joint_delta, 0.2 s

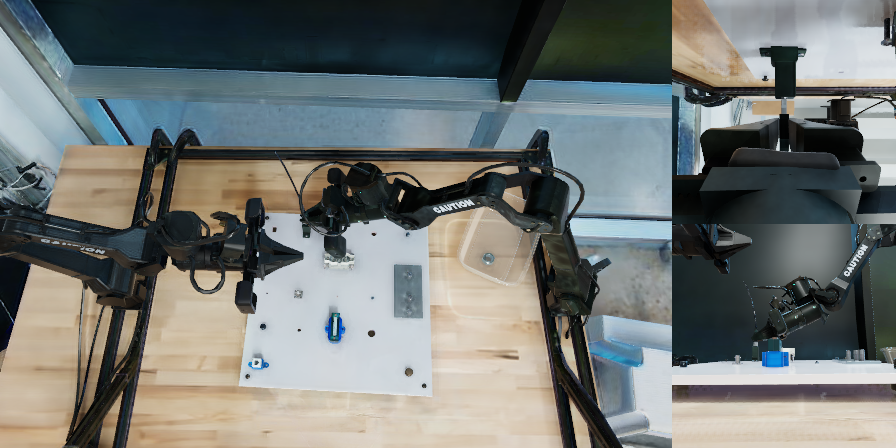R joints -22 121 68 29 -18 -9, 541 -166 95, 91 -4 -41, 4 100 0, 7. Camera 473 291 1042, 0 -42 -91, -100 0 0

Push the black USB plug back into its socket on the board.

R501507497511502504493
